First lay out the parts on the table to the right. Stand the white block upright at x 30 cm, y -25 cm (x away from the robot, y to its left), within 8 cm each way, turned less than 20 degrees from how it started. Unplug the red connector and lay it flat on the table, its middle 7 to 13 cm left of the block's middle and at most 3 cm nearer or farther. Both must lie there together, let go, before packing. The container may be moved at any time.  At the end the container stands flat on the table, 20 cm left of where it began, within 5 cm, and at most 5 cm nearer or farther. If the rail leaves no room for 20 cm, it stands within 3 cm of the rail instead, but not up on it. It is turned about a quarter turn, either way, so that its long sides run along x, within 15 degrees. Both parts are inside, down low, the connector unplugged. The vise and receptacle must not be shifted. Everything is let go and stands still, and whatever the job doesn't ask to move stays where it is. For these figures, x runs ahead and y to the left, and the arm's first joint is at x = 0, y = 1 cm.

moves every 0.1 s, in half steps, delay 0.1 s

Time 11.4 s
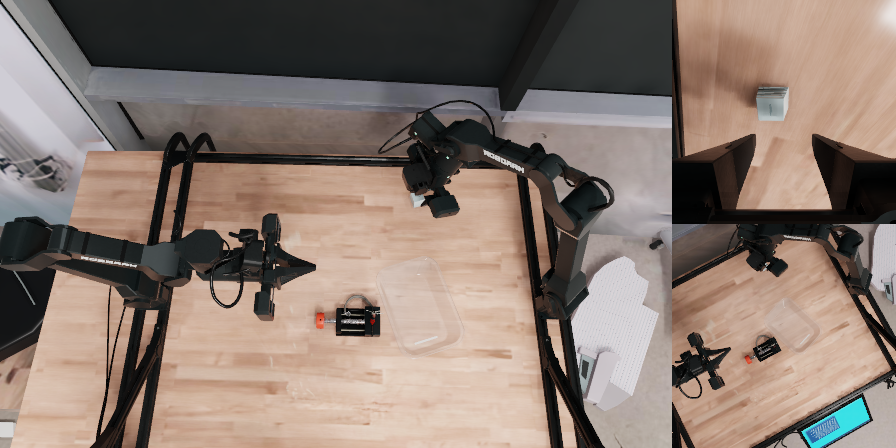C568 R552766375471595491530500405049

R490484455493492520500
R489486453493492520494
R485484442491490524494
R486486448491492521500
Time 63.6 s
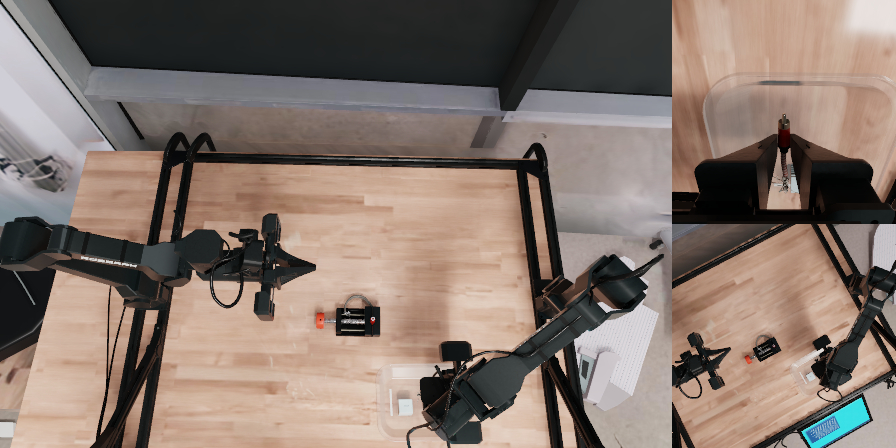C568 R561773265493600501502501400011

R499526498
R499522498
R499518498
R500514500
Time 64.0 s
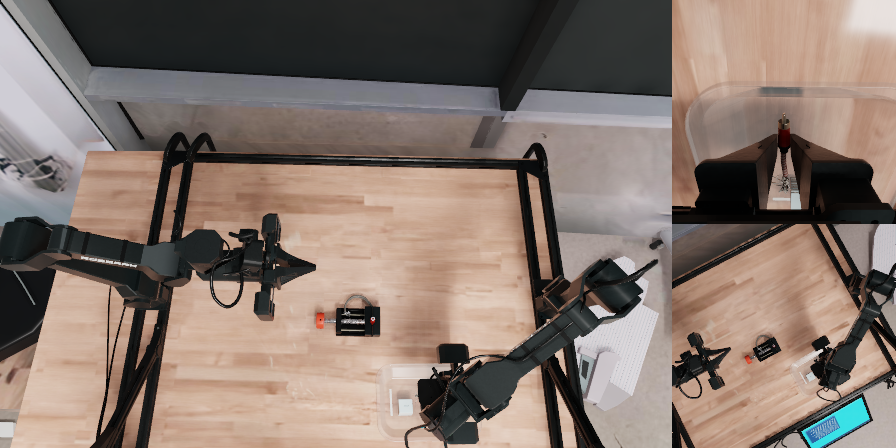C568 R561777264492600501502501400011

R500514500
R500512500
R500512500
R499510498
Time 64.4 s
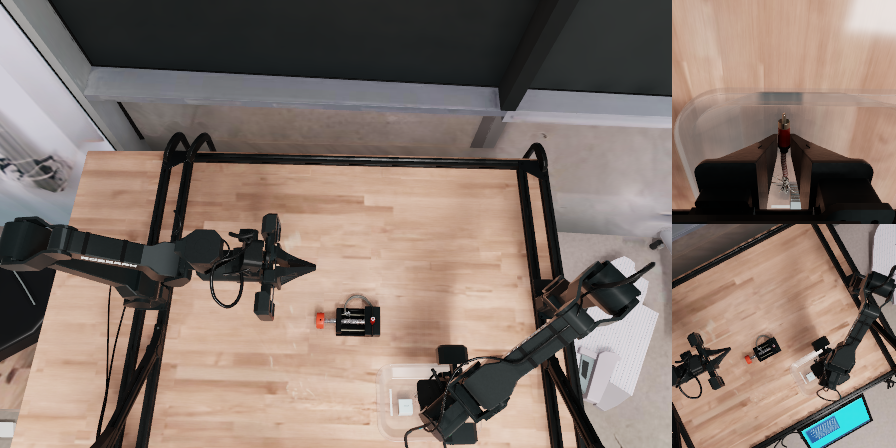C568 R561780264492600501502501400011

R500506500
hold
hold
hold
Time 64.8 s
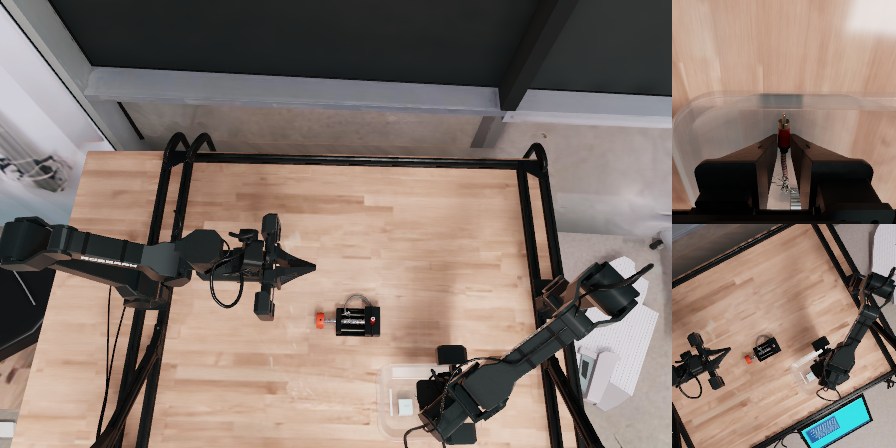C568 R561780264492600501502501400011

R500500500500498500517
R500500500500498500517
R500500500500500500514
hold
hold
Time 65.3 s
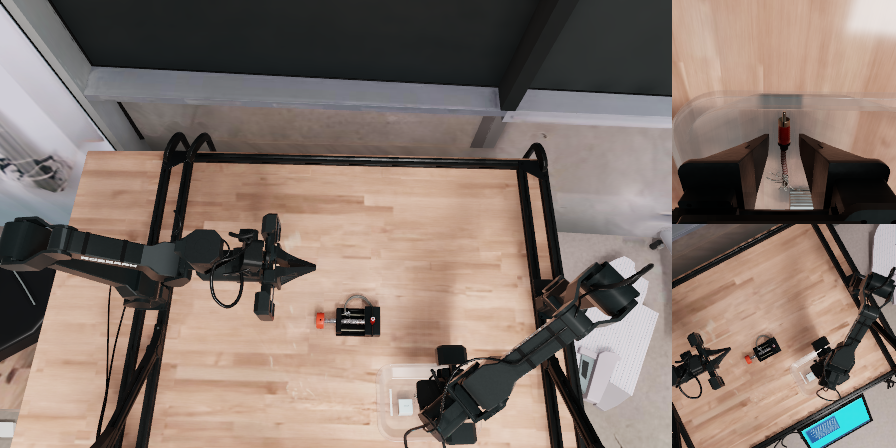C568 R561780264492600501502501400026

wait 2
R500482500
R500462500
R500434500
R501416502
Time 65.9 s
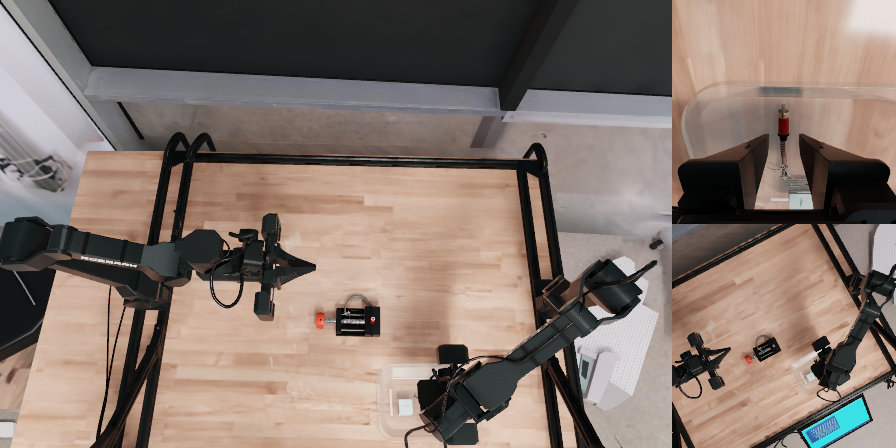C568 R561774264493600501502501400026

R510408517500500504500
R521410532501500509500
R523438535500500512500
R519466533499500510500
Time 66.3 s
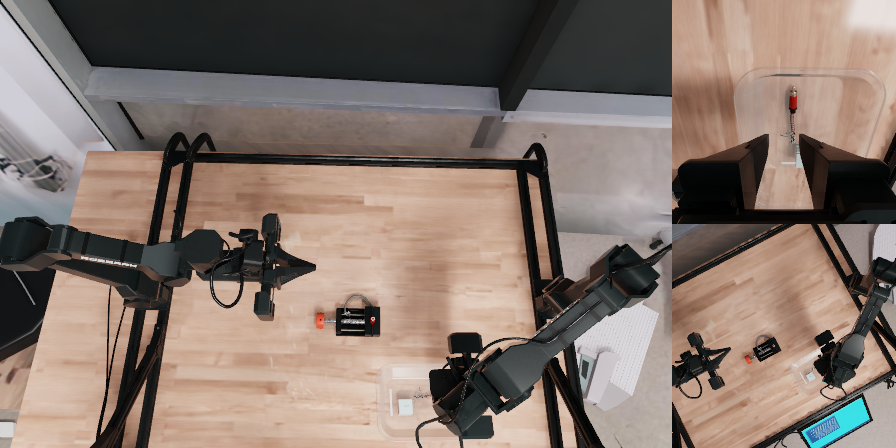C568 R564757269488599501502501400026

R516484528500500507500
R513486523500502507500
R510488517501500506500
R507492512
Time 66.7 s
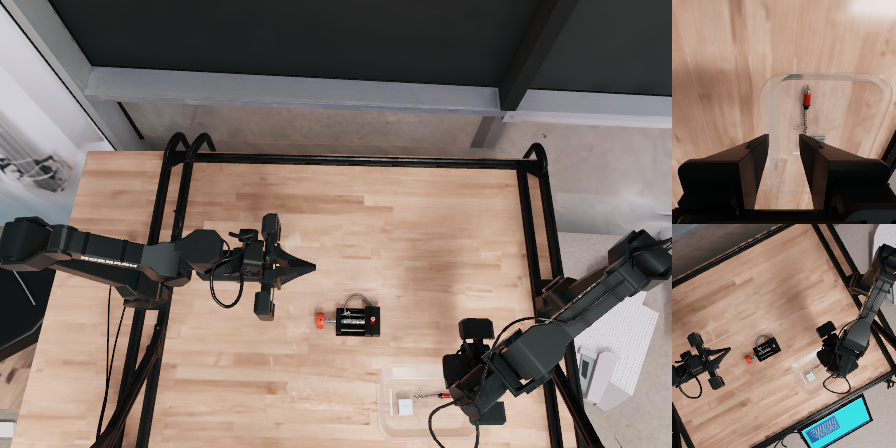C568 R566754273483598500502501400026

R505494509499500503500
R505496509
R505496509499500503500
R506496510500500504500
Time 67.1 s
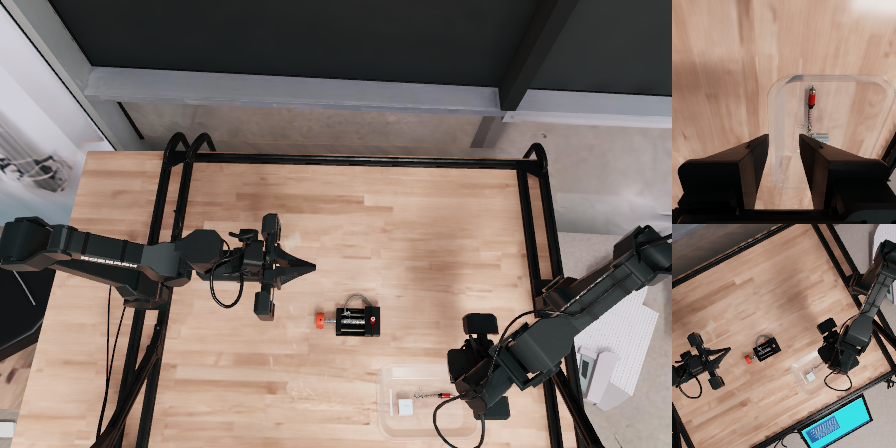C568 R567753275481598500502500400026

R506494510
R504494507
R502498503
hold
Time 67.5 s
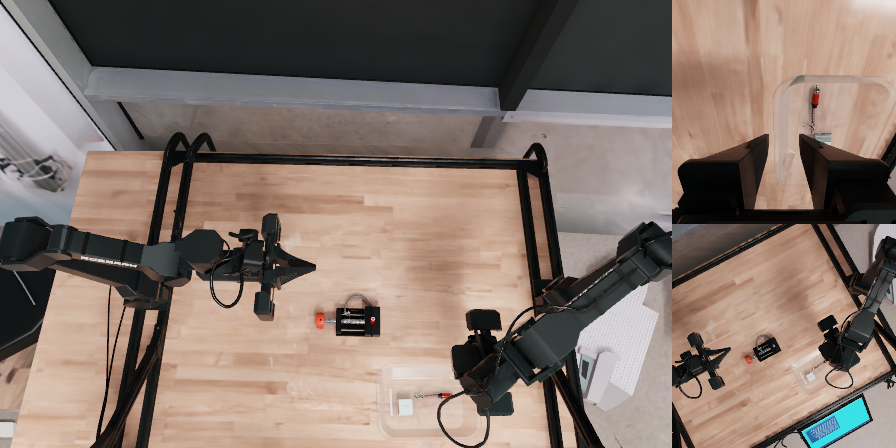C568 R568752276480598500502501400026

hold
hold
hold
hold
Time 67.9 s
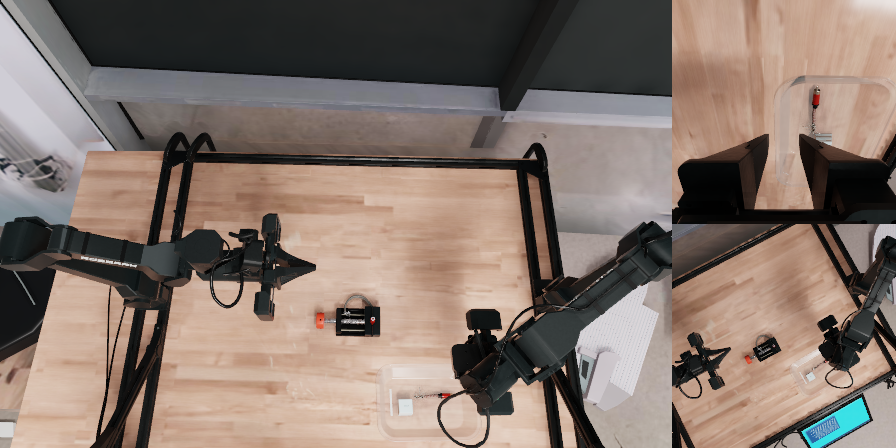C568 R568752277480598500502501400026

hold
hold
hold
hold
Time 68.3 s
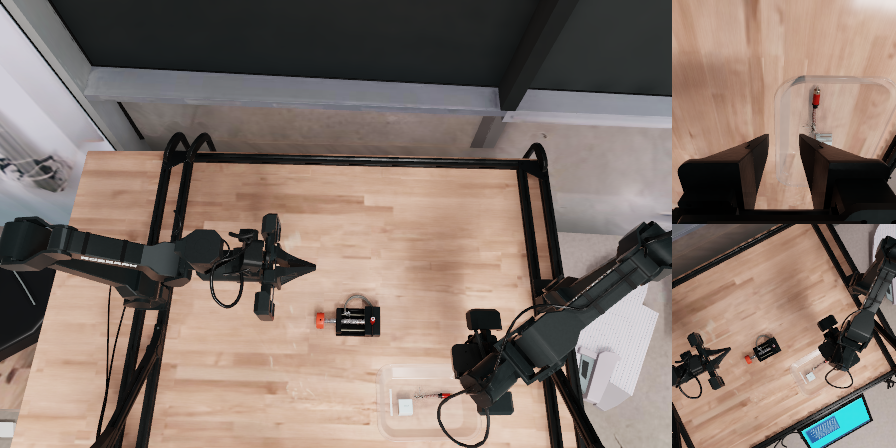C568 R568752277480598500502501400026

hold
hold
hold
hold
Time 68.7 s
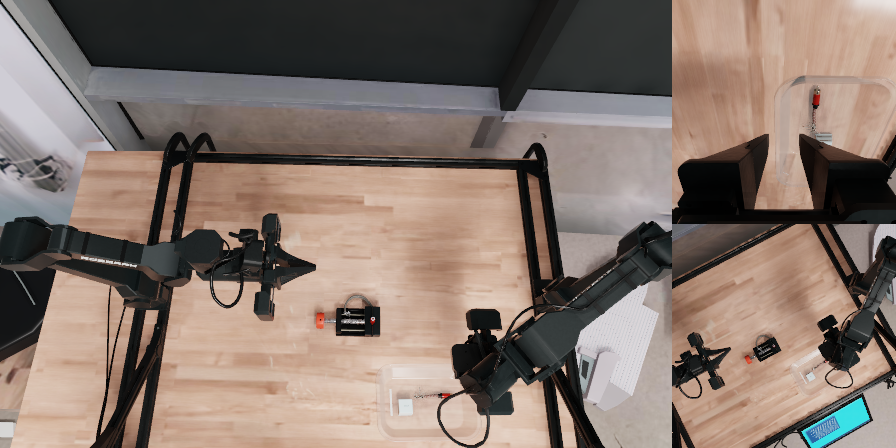C568 R568752277480598500502501400026

done
